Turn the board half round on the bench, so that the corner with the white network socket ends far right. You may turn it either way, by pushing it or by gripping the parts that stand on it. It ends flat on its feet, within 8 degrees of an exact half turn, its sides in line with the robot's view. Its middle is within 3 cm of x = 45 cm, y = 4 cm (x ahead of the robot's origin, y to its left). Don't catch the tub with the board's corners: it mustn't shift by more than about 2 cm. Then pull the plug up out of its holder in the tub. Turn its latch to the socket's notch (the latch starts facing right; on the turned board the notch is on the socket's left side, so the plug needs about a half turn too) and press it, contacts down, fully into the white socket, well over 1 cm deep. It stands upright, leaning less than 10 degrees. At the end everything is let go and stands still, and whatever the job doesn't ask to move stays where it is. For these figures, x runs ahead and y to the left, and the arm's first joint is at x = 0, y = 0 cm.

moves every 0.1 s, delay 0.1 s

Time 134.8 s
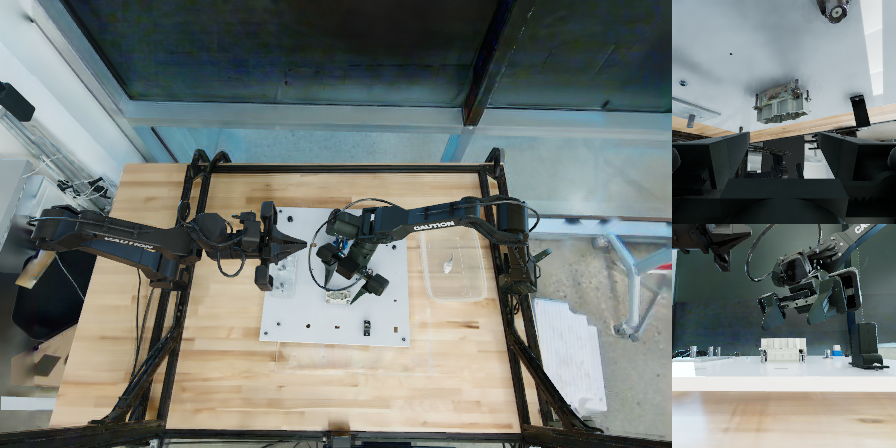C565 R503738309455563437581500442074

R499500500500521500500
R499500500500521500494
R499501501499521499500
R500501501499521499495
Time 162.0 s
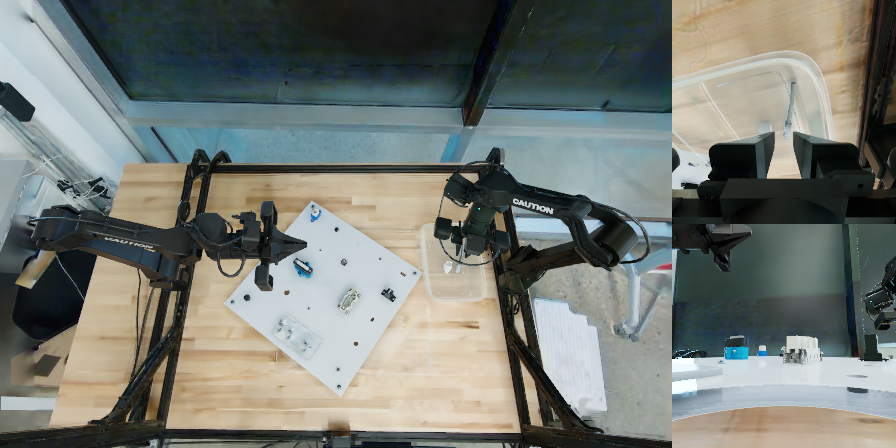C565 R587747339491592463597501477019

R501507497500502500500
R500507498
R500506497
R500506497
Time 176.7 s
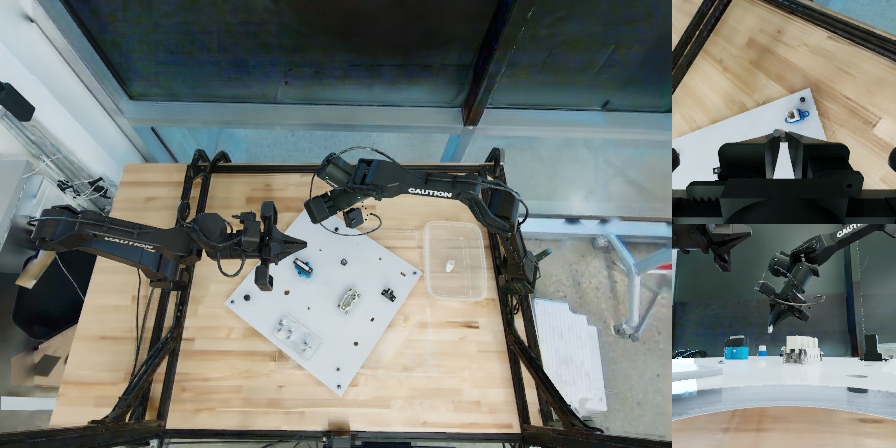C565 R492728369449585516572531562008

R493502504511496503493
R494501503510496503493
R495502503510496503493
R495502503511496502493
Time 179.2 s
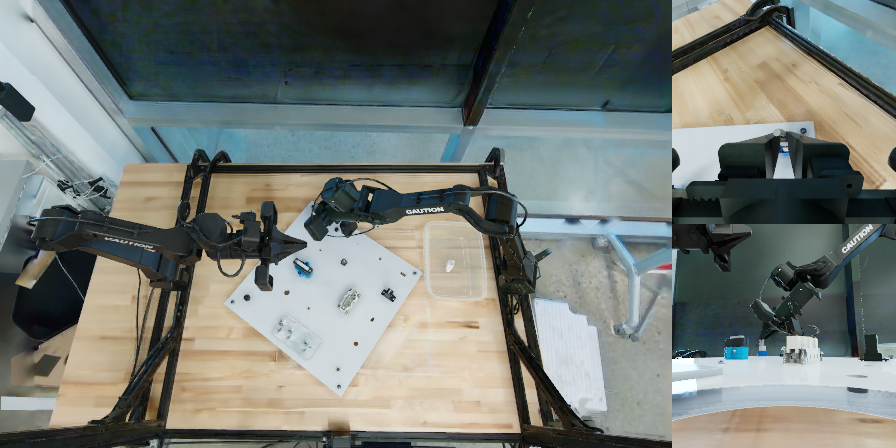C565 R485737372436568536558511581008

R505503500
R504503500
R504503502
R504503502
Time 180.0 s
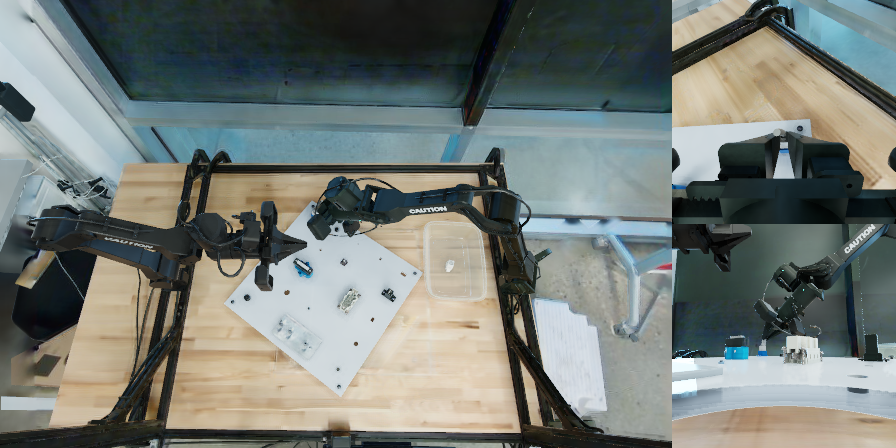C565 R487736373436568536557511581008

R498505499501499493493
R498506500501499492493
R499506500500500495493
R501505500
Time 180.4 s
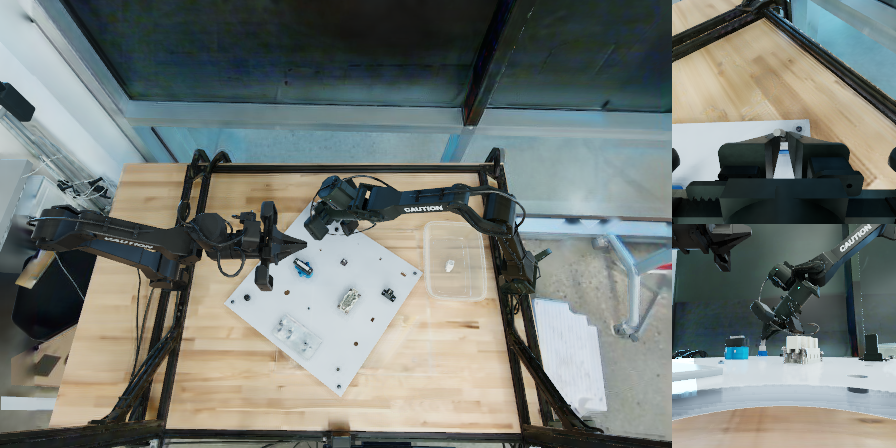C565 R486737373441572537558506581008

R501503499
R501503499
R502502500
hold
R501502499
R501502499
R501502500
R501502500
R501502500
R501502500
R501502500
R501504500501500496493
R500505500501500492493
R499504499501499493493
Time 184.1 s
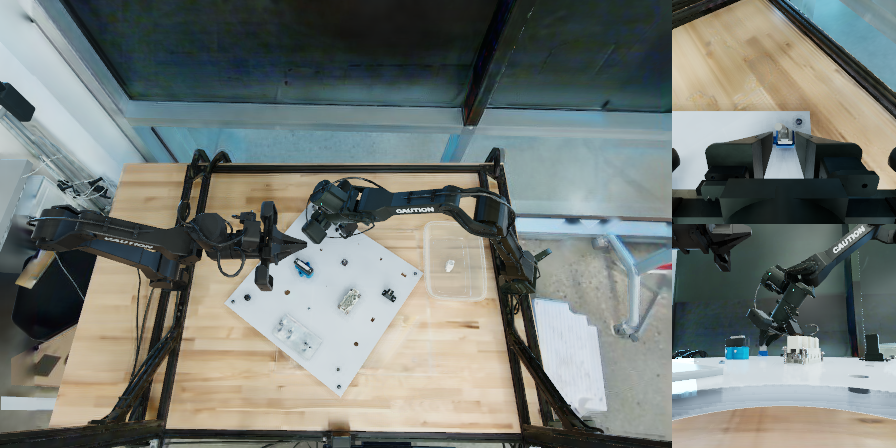C565 R486742372449578537558498582024

R498495500
R498496501
R498496501
R505487497500500501506
R511478492500500501506
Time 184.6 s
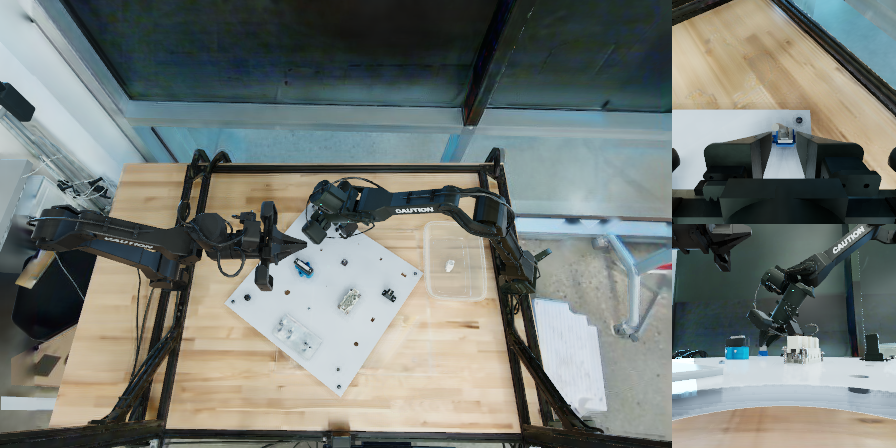C565 R487742372450578537558498582026

R518473485500500501508
R522472481501500501505
R526473477500501501507
R528472476500501501505
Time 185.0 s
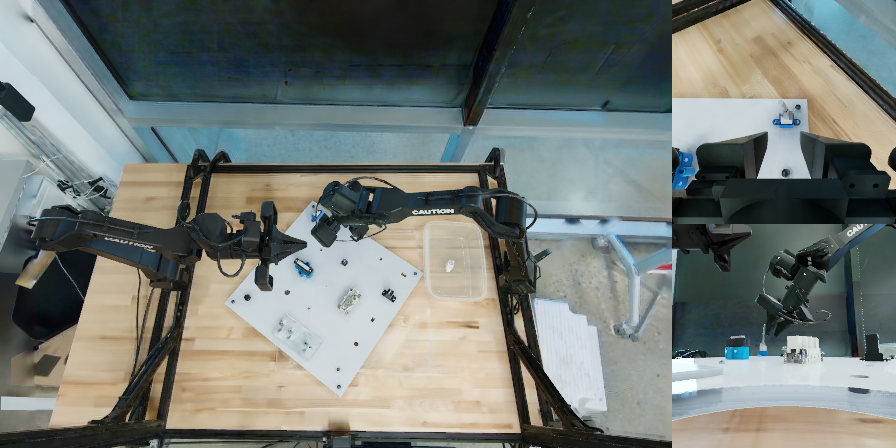C565 R494732366450578537557498582036

R517481485
R505492495
R499497501
R499497501
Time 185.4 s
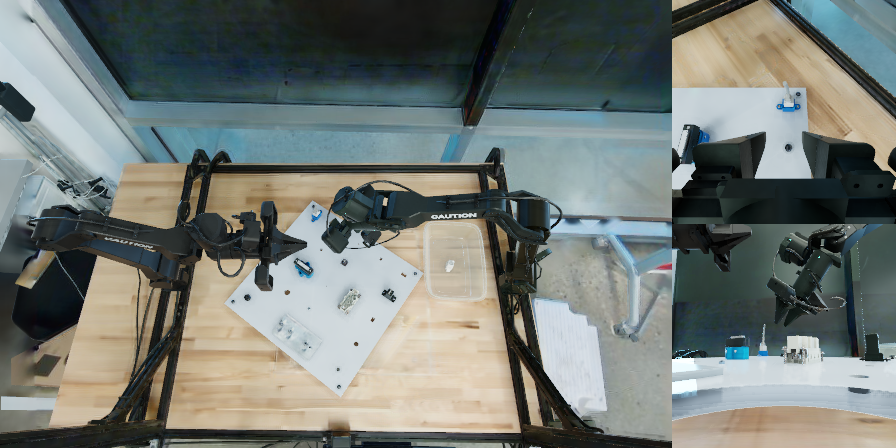C565 R500727360450578537558498582039

R499497501
R499496501
R499497501
R499496501
R499496501
R499497501
R499497501
R499496501
R499496501
R498496500
R499497501
R499498500
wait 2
R504500493493505499500
R508500486486509498500
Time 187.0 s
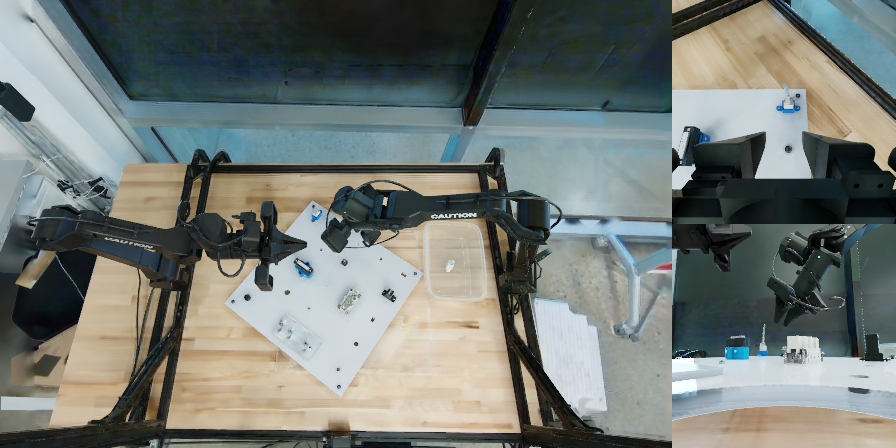C565 R500726360450578537558499581039

R509499483483512498500
R509500482482512497500
R508499482483512498505
R510500482483512498505
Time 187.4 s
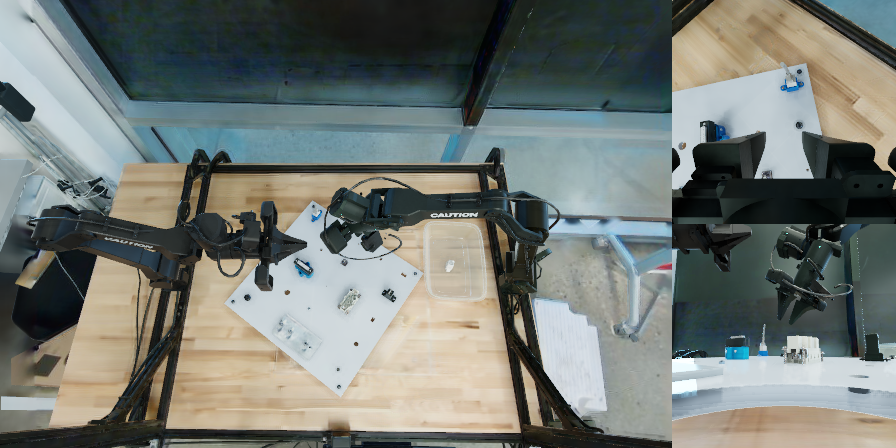C565 R504726354458587526571513569040

R509501482483512498500
R509500482482512497500
R509499482482512497500
R509499482483512498500
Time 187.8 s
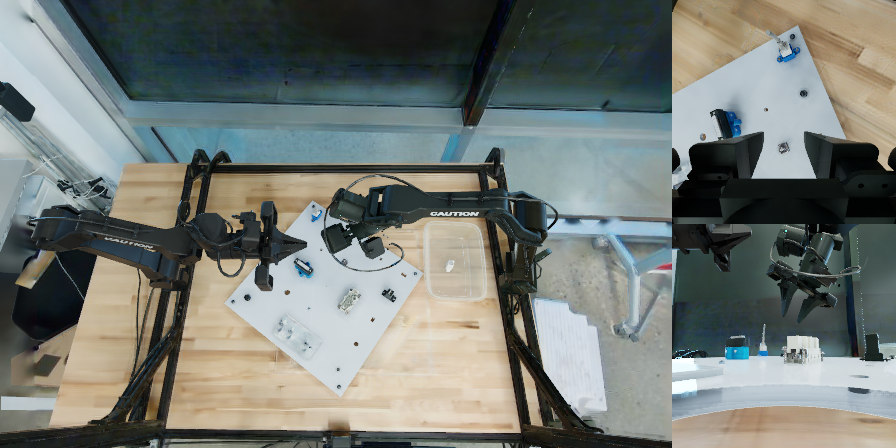C565 R508727346465593512582525551044

R508500482483512498500
R507500482483512497500
R505501481482512497505
R503503480483512498505
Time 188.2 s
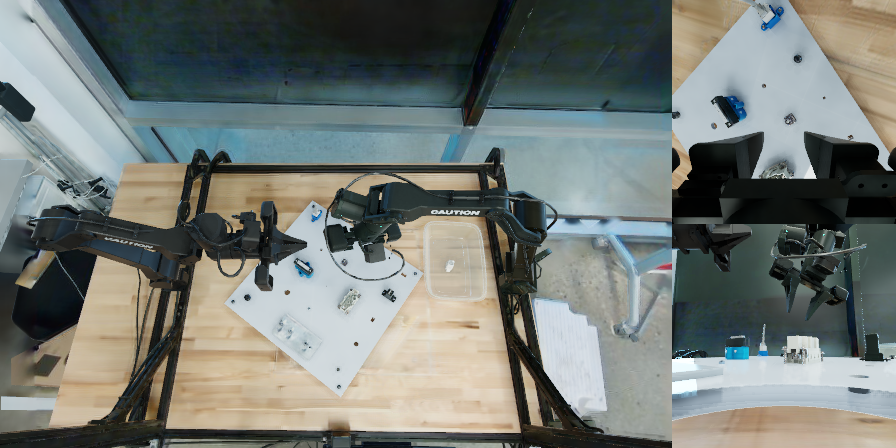C565 R511727339469595495591531529045

R503504479483512498500
R502505479483512497500
R502504479482512497500
R502504479482512497500
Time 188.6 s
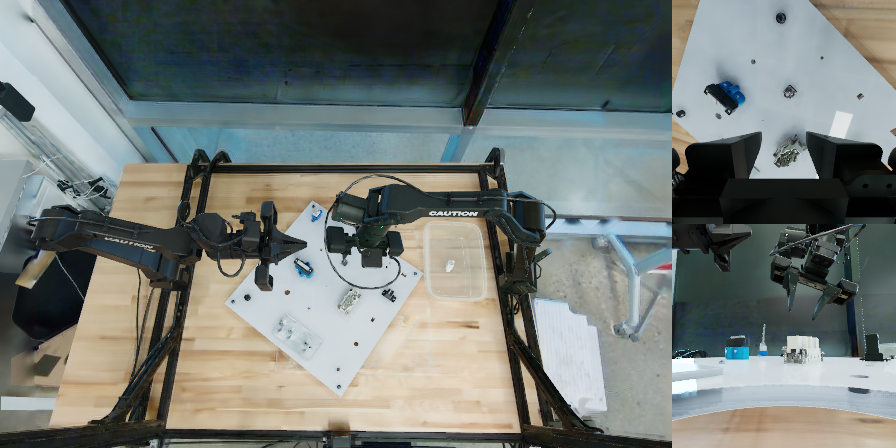C565 R512729330470593479595531506048

R503504479483512497500
R502504480483512498500
R502504480483513498500
R501504479482512498500
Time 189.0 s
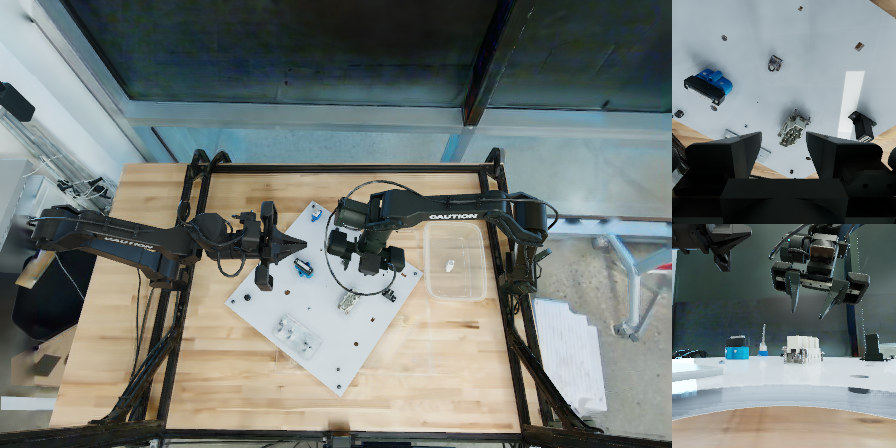C565 R513731322469587462595526482048

R501504479482512497500
R500505480483512497500
R497507483484511498500
R495508487486510498500
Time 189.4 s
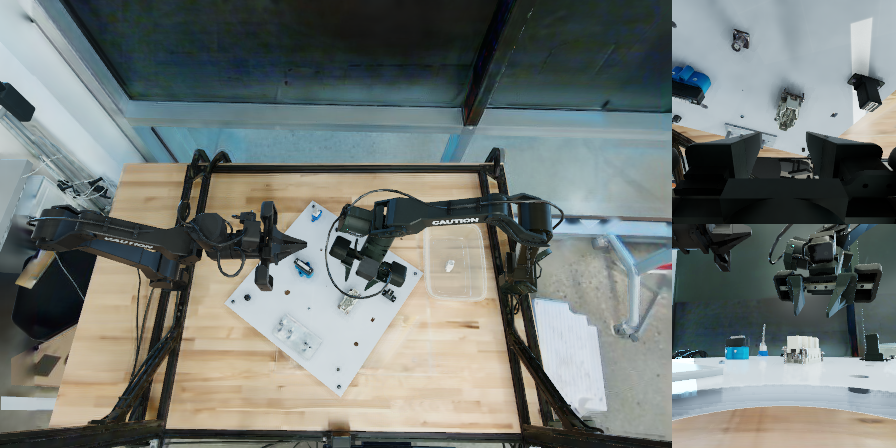C565 R514733313464578449591516461048

R495508490489508498500
R496506492491506499500
R497506494493505499500
R497505495495504499500
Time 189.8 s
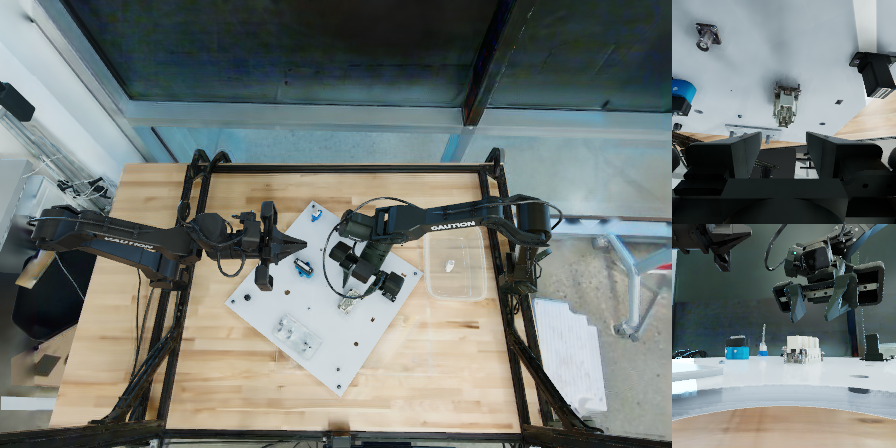C565 R512736309460571442586508449048

R497504495495503499500
R498503496495503500500
R498504496495503500500
R498504496496503499500
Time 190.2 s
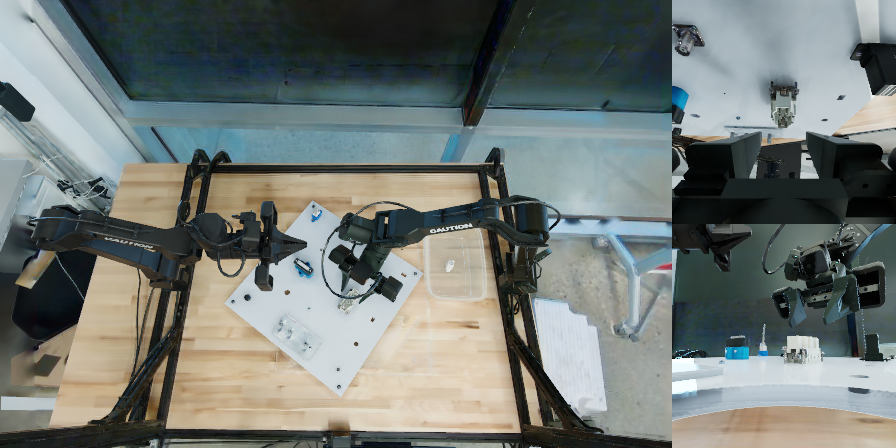C565 R511738307458567440583503445048

R498502498498502499500
hold
hold
hold
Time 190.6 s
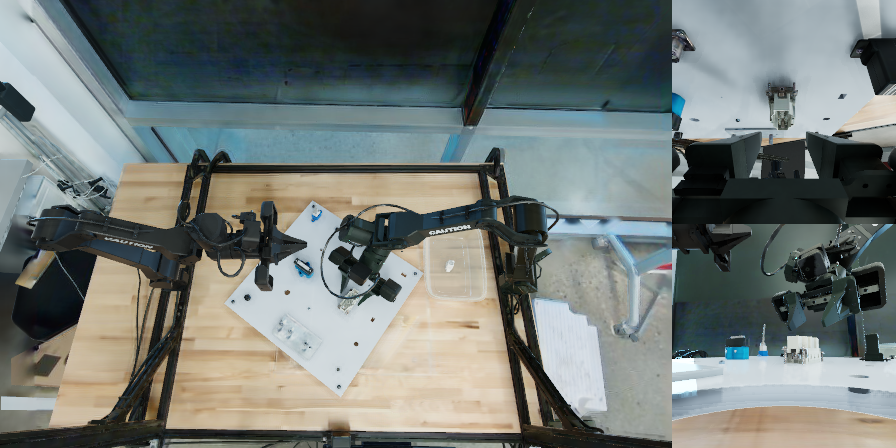C565 R510739307457566439582501443048

hold
R497509497
R494520493
R494526491499500500500
R494525491
R496515495
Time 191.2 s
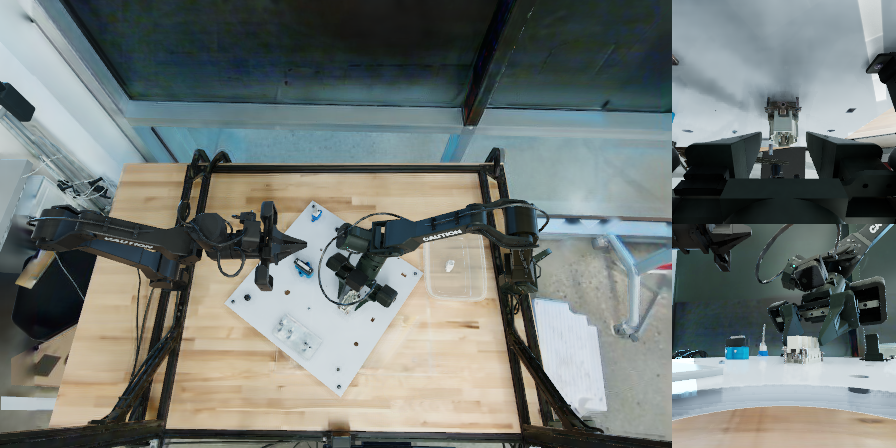C565 R508746304456566439582501443048

R499506498
R500500500500500500496
hold
hold
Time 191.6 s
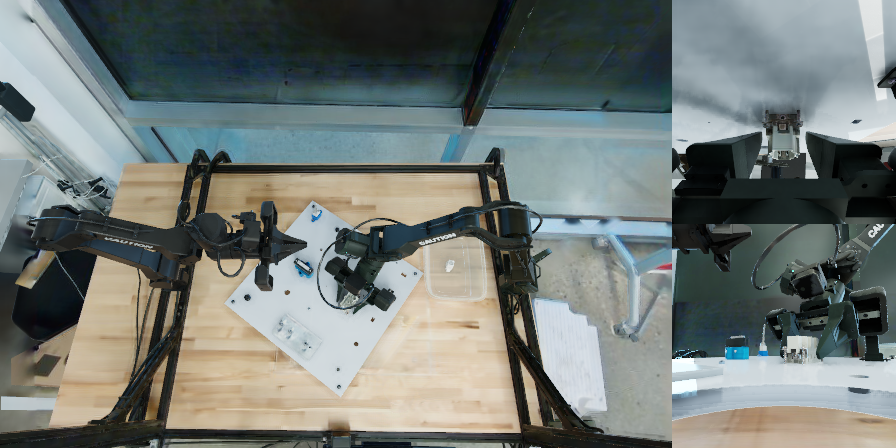C565 R508749303456566438582501443046

hold
hold
hold
R500500500500500500460
R500500500500500500460
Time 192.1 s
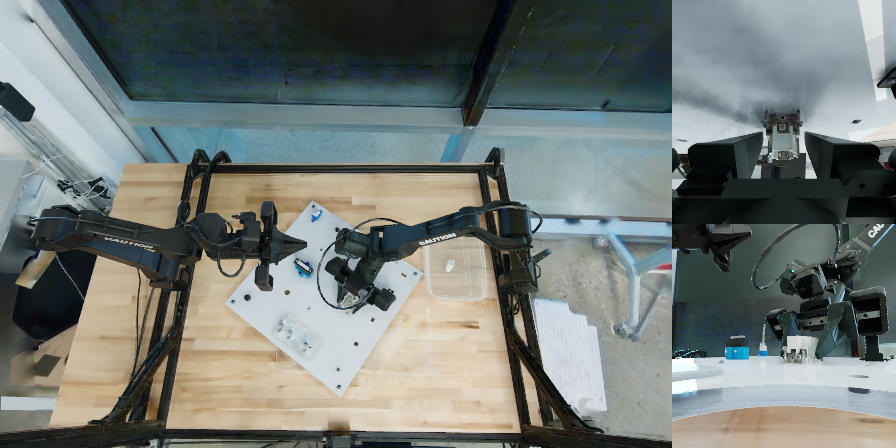C565 R508749303456566439582501443039

R500500500500500501468
R500500500500500500470
R501501500500500500470
R500500500500500500470
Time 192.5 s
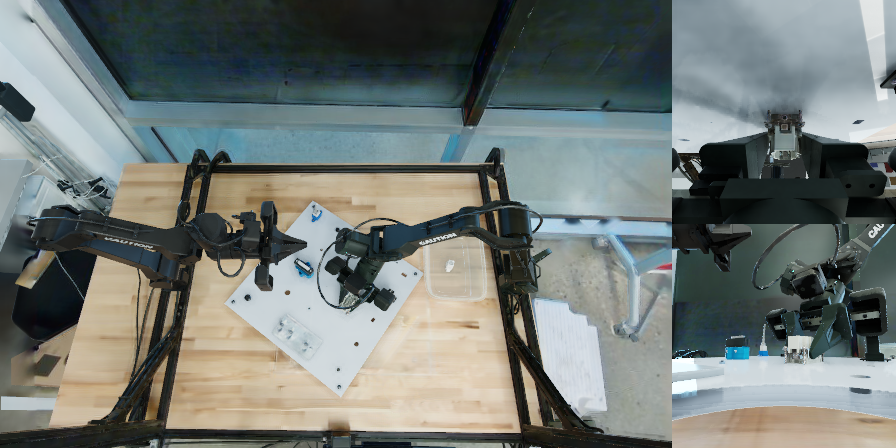C565 R507749304456566439582501443031

R502496500500493500490
R503491501500486500490
R505493502500482500490
R508495501500482500490
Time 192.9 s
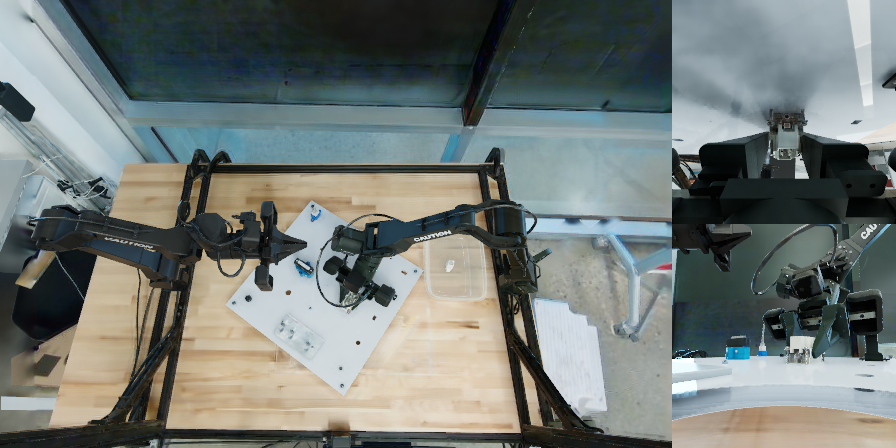C565 R509748305464567435587500451032

R509495501500482501490
R512495502500482501490
R516495502499482501490
R518495503499482502490
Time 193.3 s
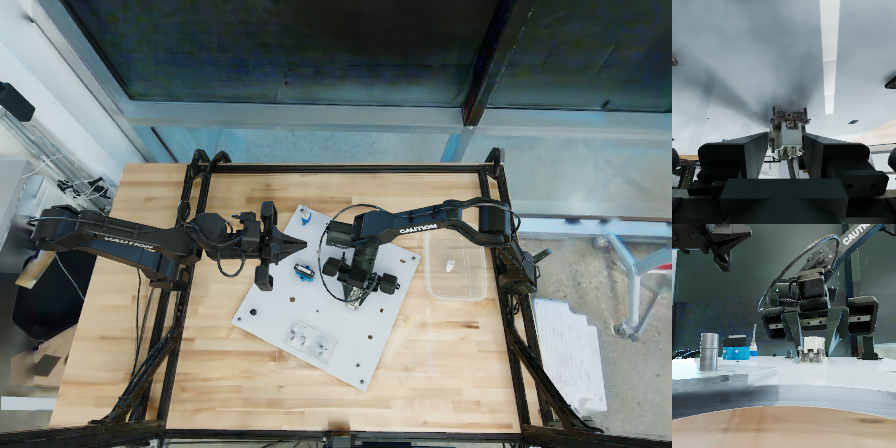C565 R513748307482568429597499474033

R522494503499482501490
R523494503499482501490
R524496503499482501490
R525498504500483501490
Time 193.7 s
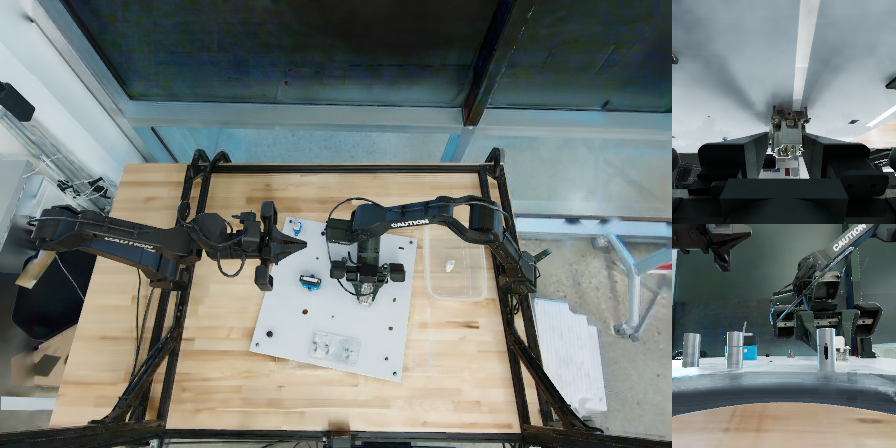C565 R522748309500567426600500499033

R515500502500490501490
R504501499499497501490
R499500498499500501523
R499499499499500501523
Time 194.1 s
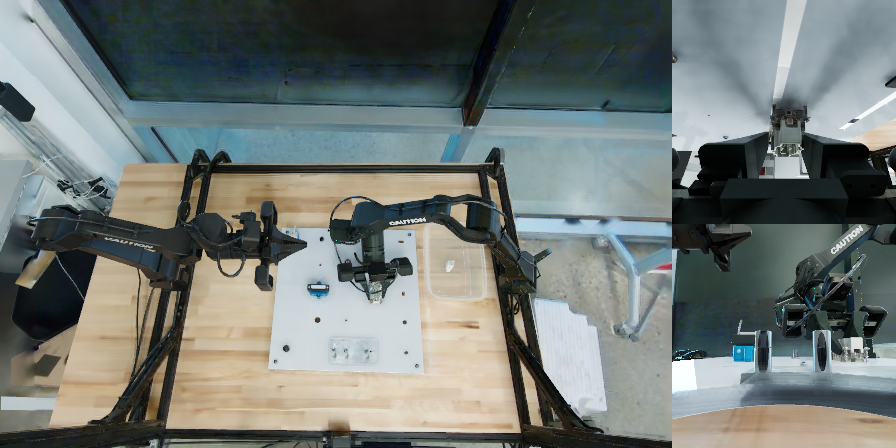C565 R527748310508566426599500512033

R500499498499500500520
hold
hold
hold
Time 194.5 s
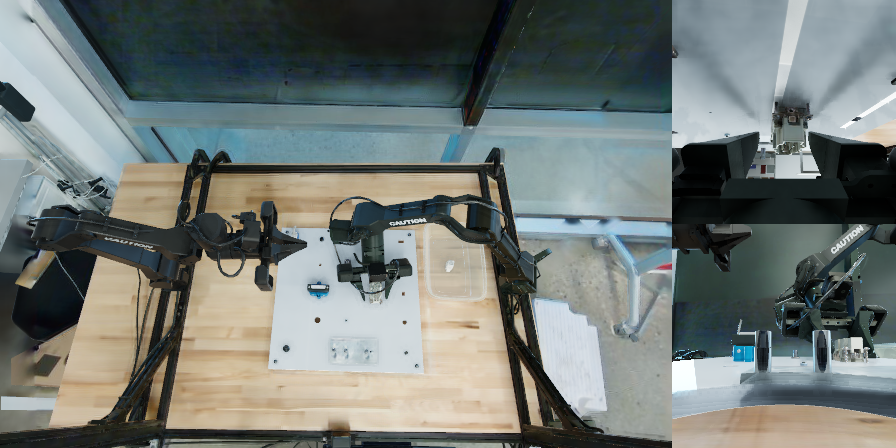C565 R527747309508566425599501511054

hold
R500488502
R500477503
R502467506
R504464507
R504465509
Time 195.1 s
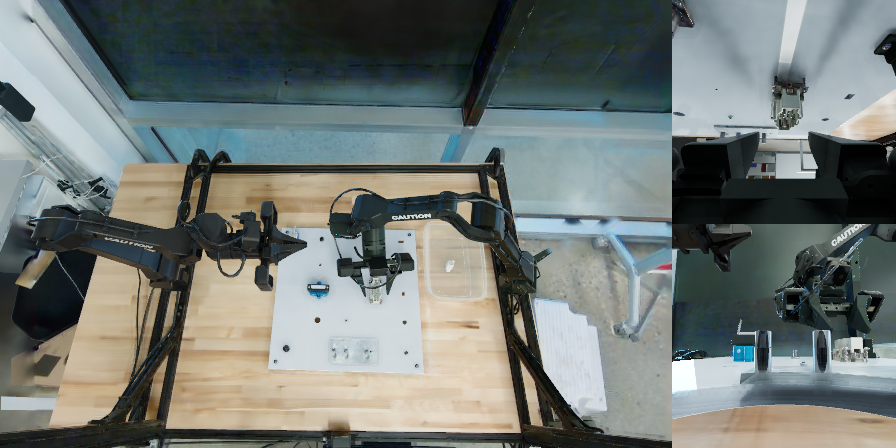C565 R527738311508565425599501511054

R504468510
R503482506
R501494502
hold
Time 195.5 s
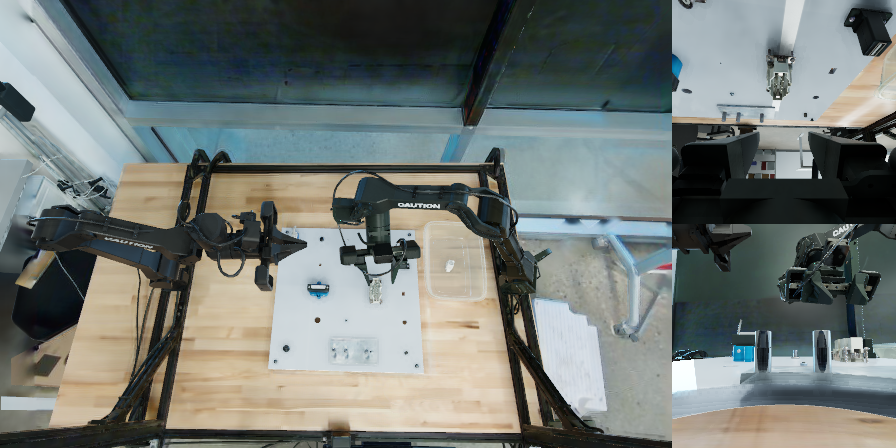C565 R529728314508565424599501511054

hold
hold
hold
hold
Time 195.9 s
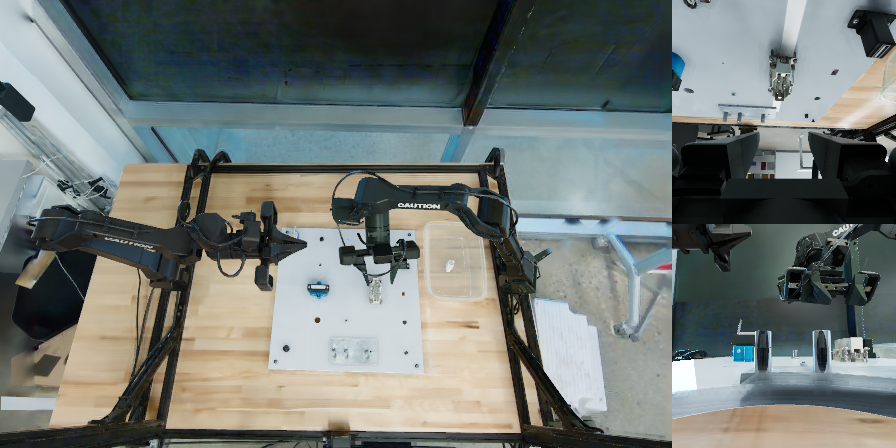C565 R528728314507565425599502511054

hold
hold
hold
hold
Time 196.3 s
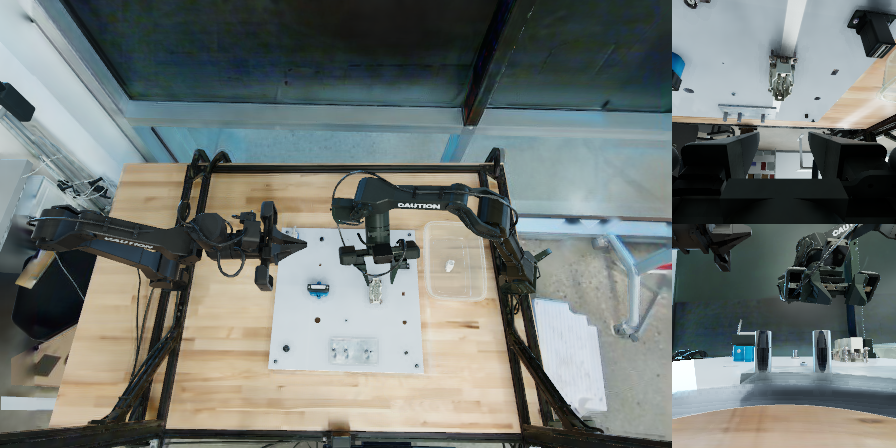C565 R528728314508565425599502511054

hold
hold
hold
hold
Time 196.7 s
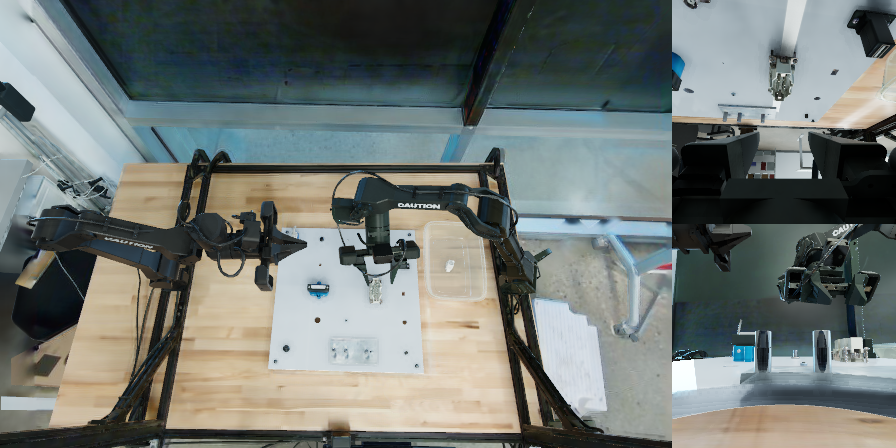C565 R528728314508565425599502511054

hold
hold
hold
hold
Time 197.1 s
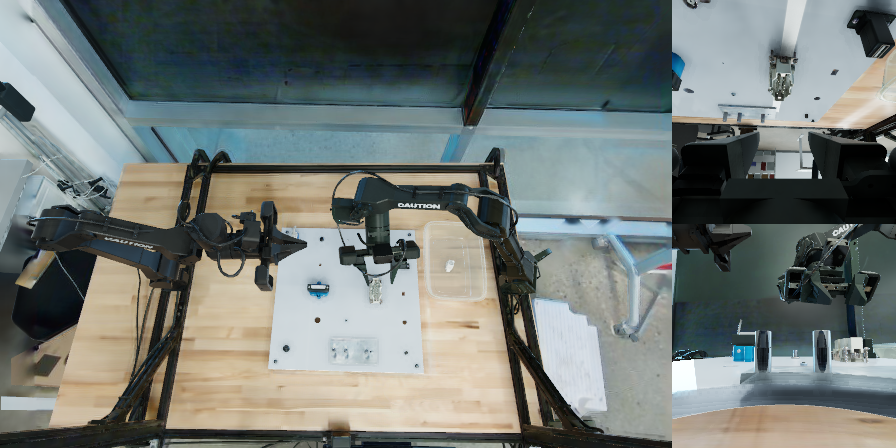C565 R528728314508565425599502511054

done
